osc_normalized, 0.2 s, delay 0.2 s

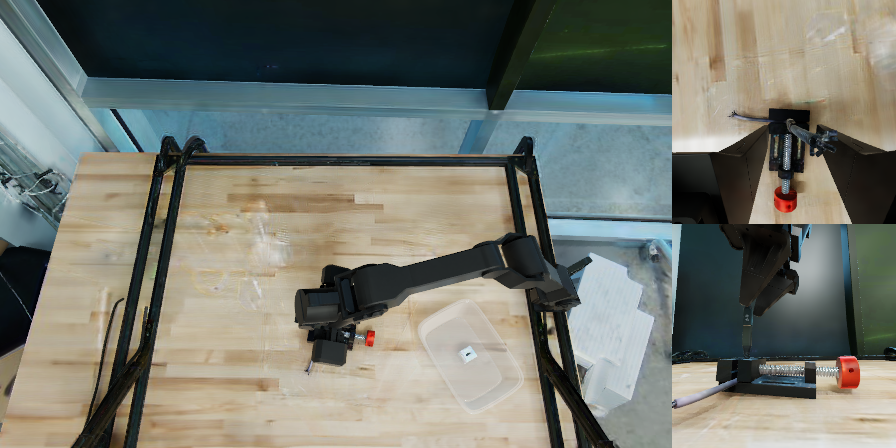R 505 81 106, 38 -3 -92, -9 -100 0, 43. Camera 469 306 1045, 1 -43 -90, -100 -2 0

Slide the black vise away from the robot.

[0.000, 0.001, -0.005, 0.000, 0.000, 0.000, -0.01]
